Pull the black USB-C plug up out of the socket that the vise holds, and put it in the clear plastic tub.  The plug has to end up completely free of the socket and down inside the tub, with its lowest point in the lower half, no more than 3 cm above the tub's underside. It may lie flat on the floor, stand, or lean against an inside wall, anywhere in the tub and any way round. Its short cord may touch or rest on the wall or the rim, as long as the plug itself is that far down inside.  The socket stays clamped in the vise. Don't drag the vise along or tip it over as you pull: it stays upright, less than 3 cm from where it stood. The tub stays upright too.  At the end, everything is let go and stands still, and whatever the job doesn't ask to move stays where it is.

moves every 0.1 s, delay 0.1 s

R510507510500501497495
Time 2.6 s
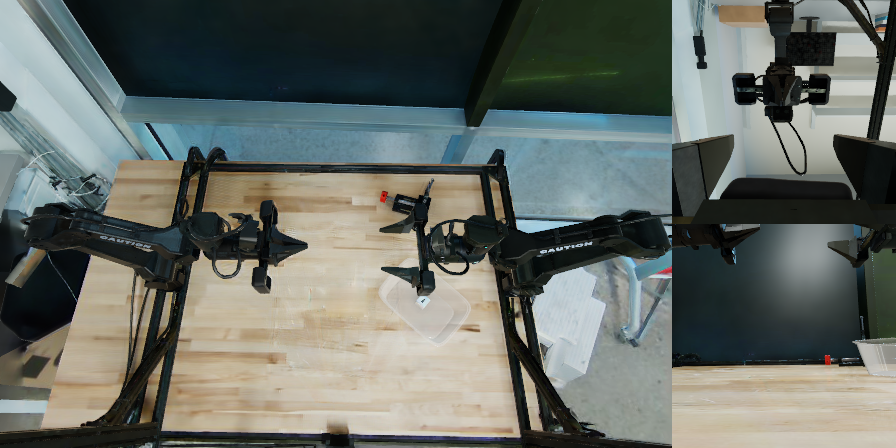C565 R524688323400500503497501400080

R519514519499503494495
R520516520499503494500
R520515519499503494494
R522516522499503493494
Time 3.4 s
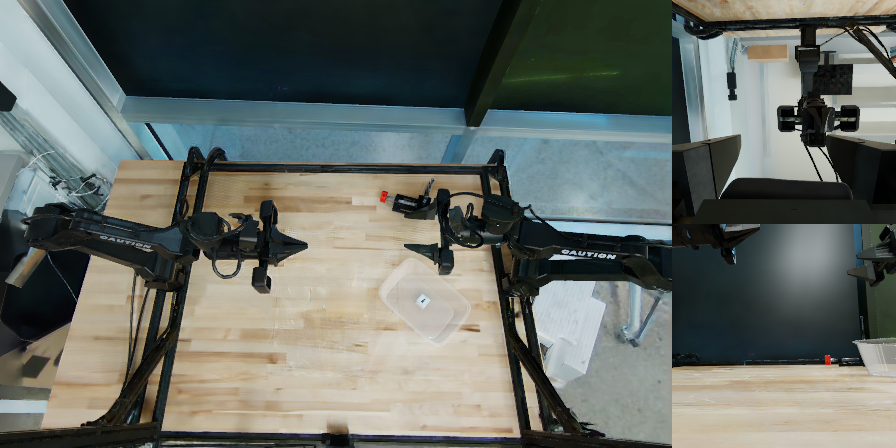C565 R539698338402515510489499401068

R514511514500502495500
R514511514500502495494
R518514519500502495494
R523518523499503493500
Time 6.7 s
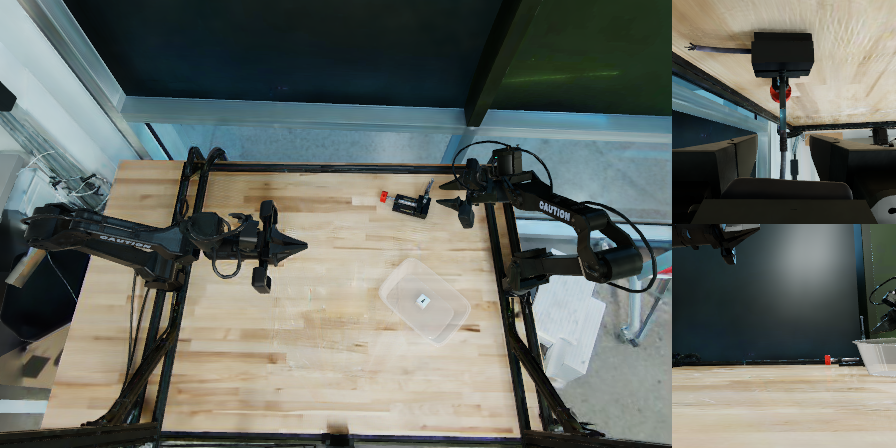C565 R570733380418552525471501404040

R490507503
R493506502499501500494
R493505502500500500494
R493505502
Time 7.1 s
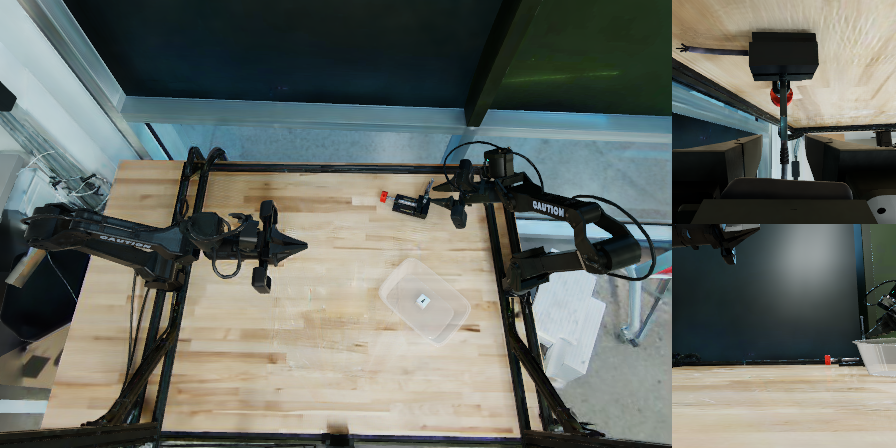C565 R566735381419552525470501404032

R495504501
R496504501499500499494
R495504501499500499494
R495503502
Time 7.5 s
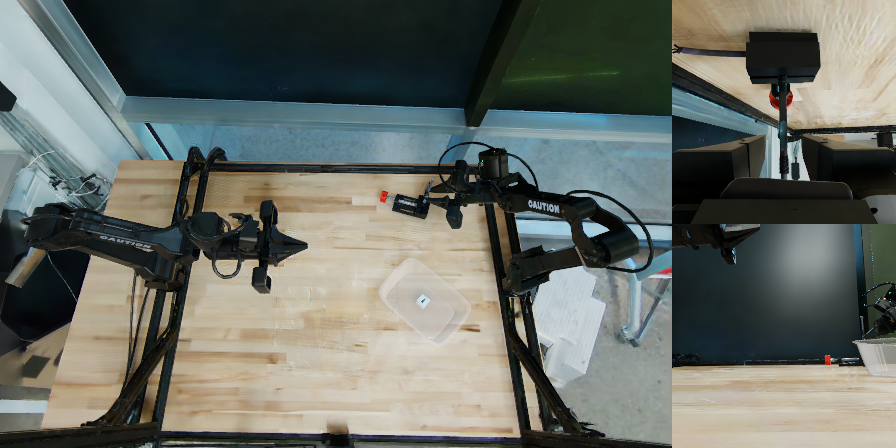C565 R564737382419553525471500404026

R495503502
R496503501
R498502501500500500476
R500500500500500500476
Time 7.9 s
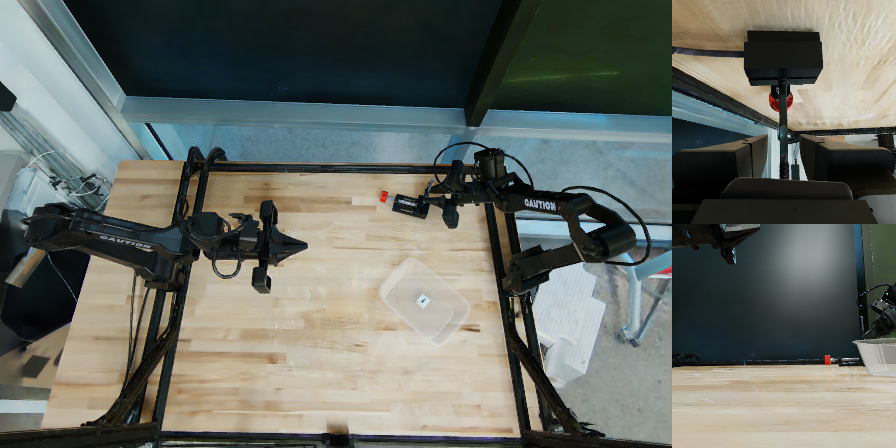C565 R562738382419553525471500404019

R501500500500500500488
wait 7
R500499500
R500498500
R500496500
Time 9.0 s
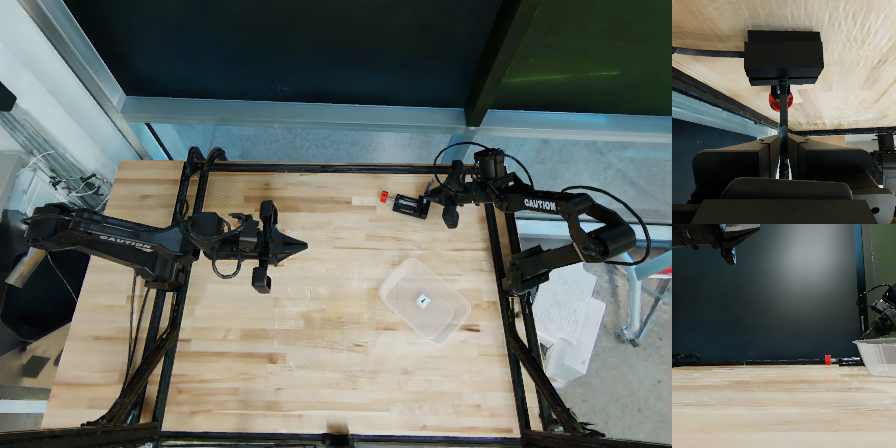C565 R562738382419553525471500404005

R499495500
R499495501
R500495502
R500494501
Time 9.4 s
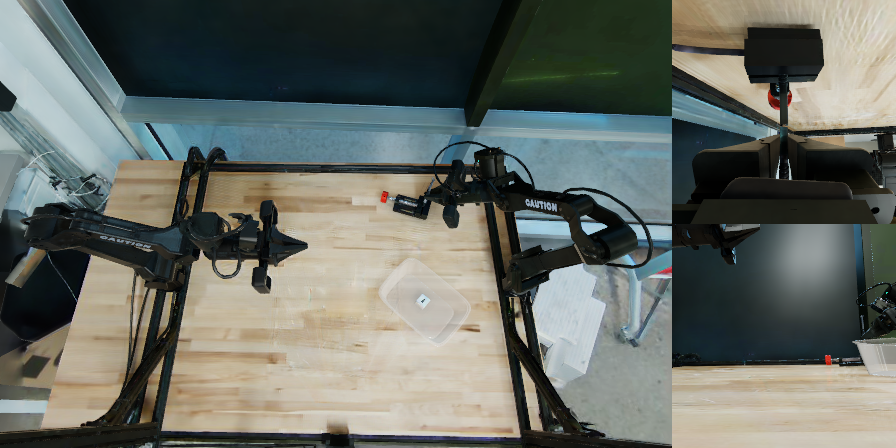C565 R562737382419554525471500404005

R499493501
R499492501
R500491501
R500490501
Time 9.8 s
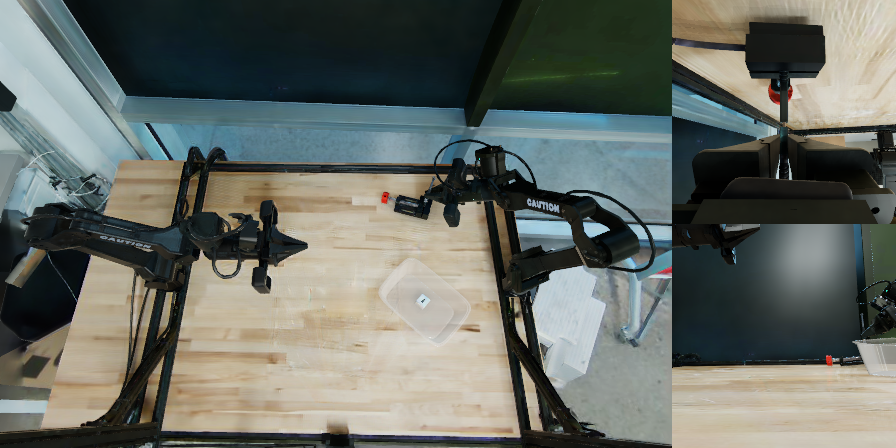C565 R562735382419553525471500404006

R499491501
R499494501
R500497501
hold
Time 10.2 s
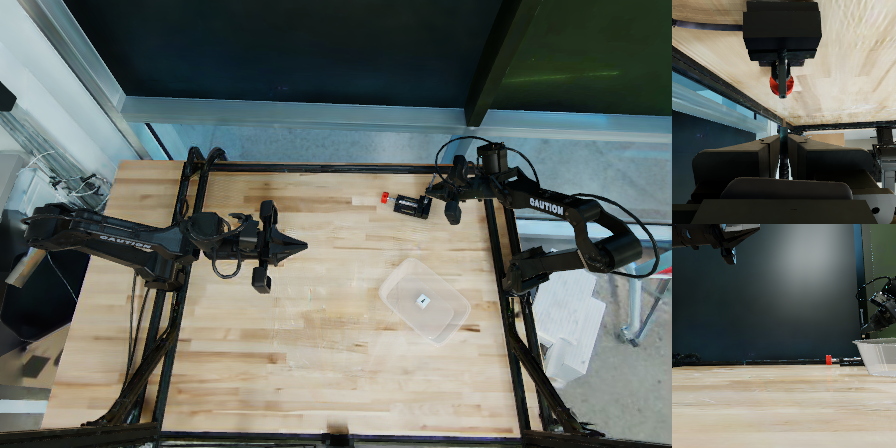C565 R562732382419553525471500404006

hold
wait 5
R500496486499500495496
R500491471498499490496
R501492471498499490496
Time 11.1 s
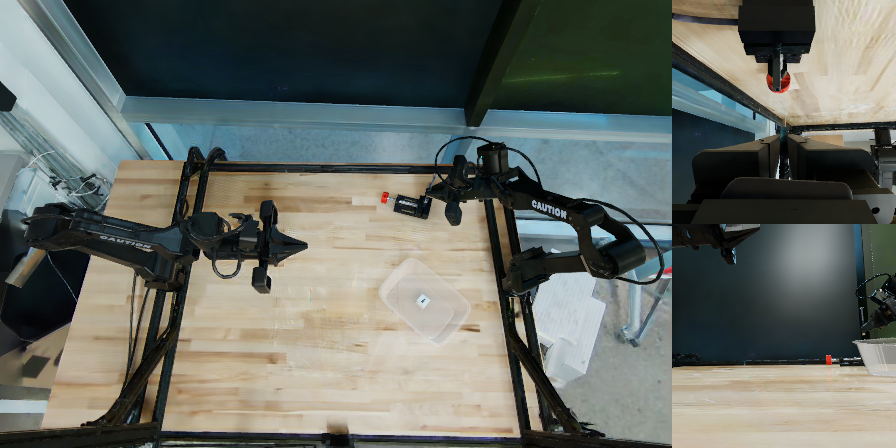C565 R562730379421556524471501404006

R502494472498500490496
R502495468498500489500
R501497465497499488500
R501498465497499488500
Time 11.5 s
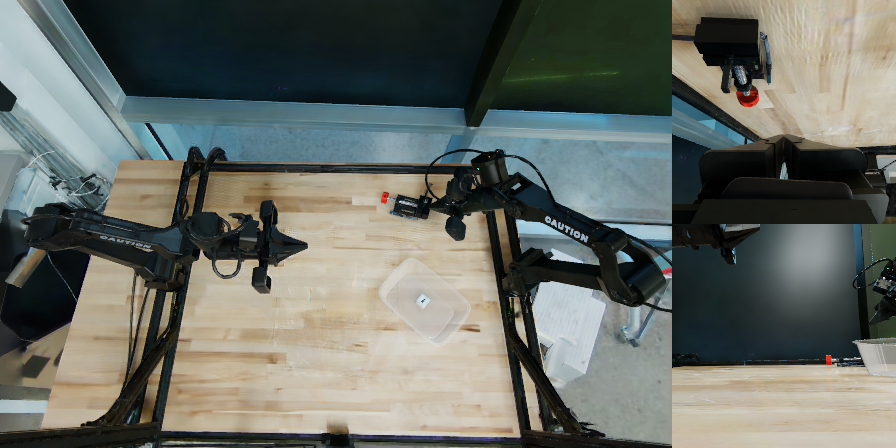C565 R562728366430569521473502404000

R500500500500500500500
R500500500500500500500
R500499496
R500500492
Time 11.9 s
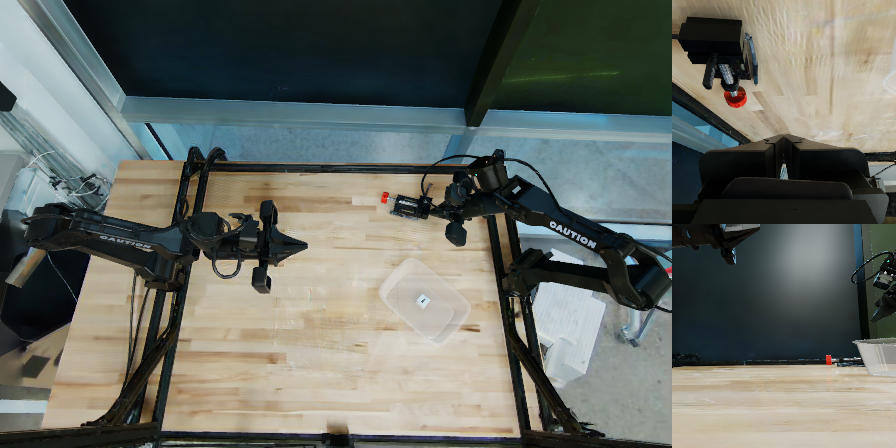C565 R562727362433572520474503403000

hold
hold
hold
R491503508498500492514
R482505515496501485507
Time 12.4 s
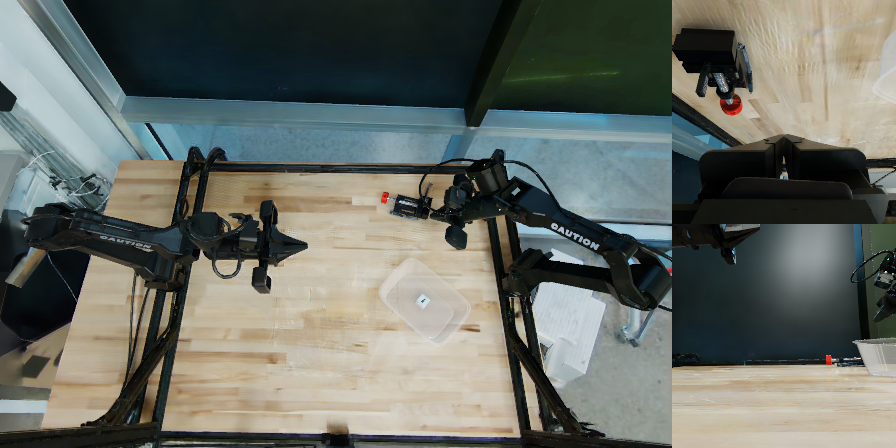C565 R561728361436574519474502403001

R478506519496501482506
R479508519495501481500
R479510518495501482505
R479512517495501482500
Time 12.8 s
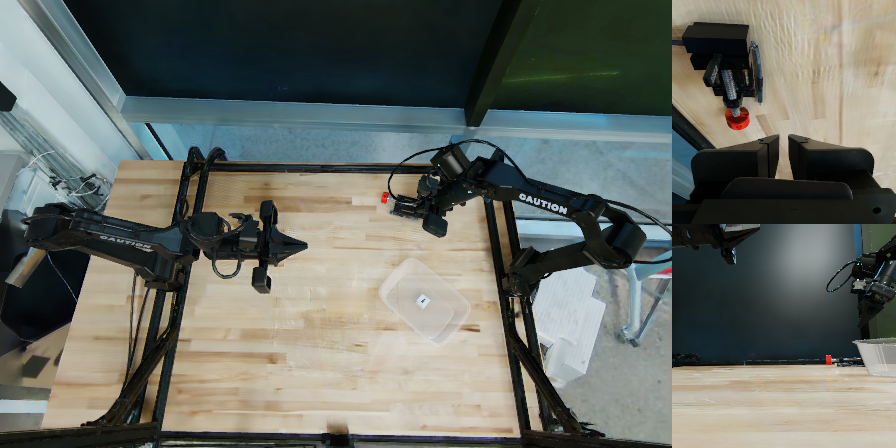C565 R553730369456589514474502403007

R480515516495501481506
R481516516495501481500
R483518515495501482506
R486518513496501483505
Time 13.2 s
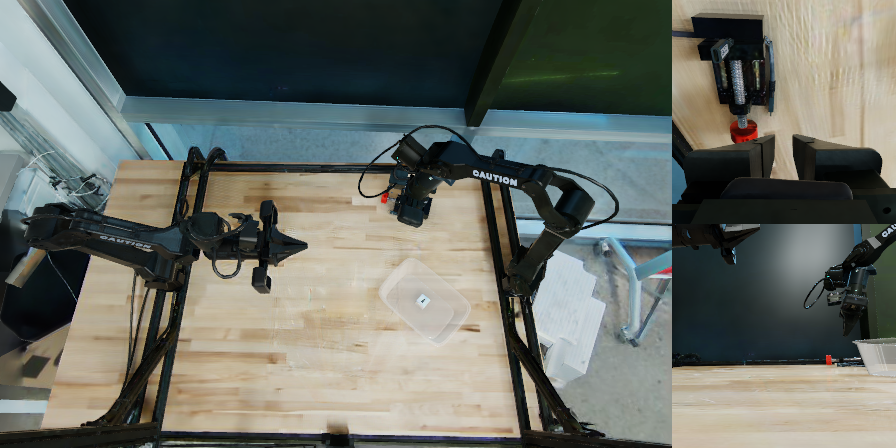C565 R546736374477597509474502403013

R491513508497501489500
R494512505498501494500
R496513504499500496500
R496513503499500497500
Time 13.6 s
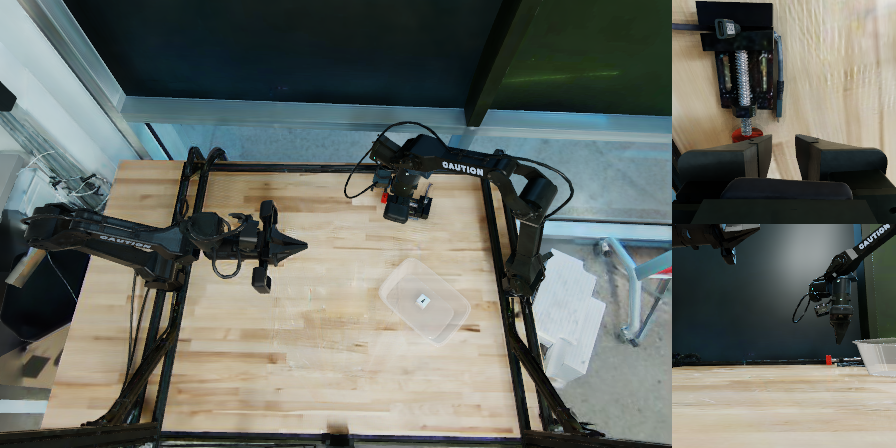C565 R541743378494600504473502404018

R497510503
R498508502500500498500
R498507502
R498506501499500498500
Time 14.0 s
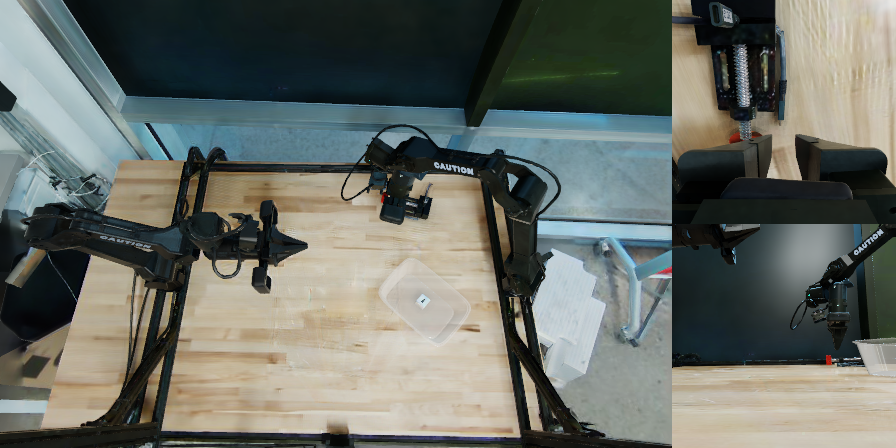C565 R540747379497600503474502404018

R499505501
R499505501
R499505501500501499500
R499504501
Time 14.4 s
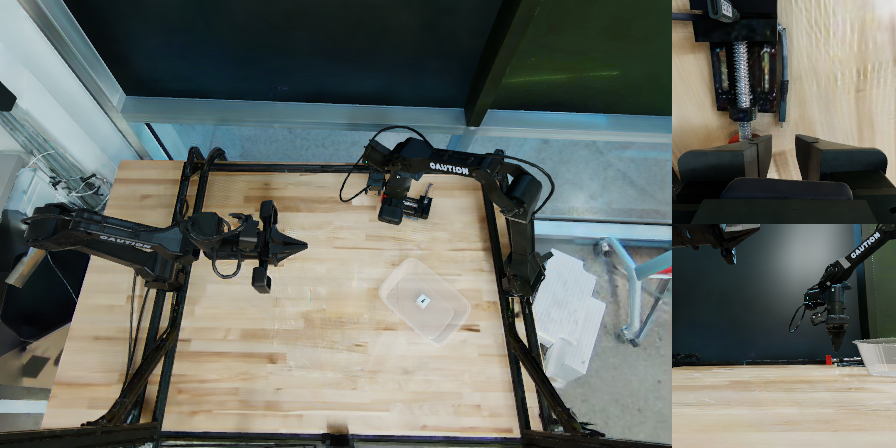C565 R539749380499600503474502404018

R500501501
R500500500
hold
R499508500500500500506
R498515501500500500506
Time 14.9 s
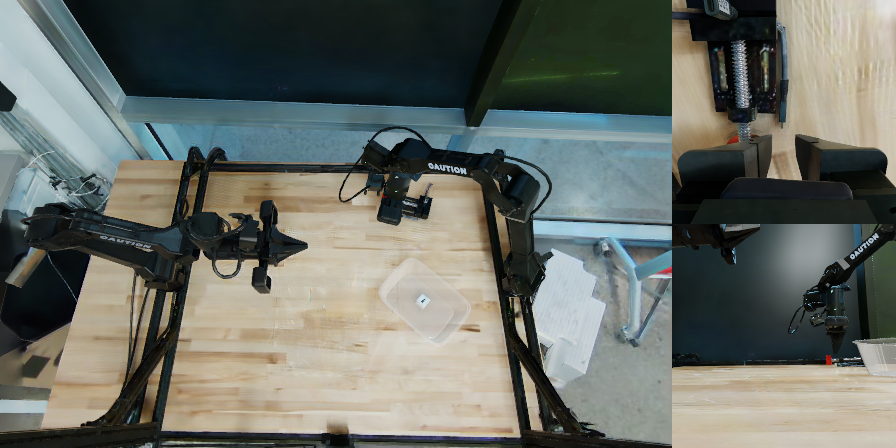C565 R539750380499600503473502404019

R500519500
R500517500
R501513500
R500510500
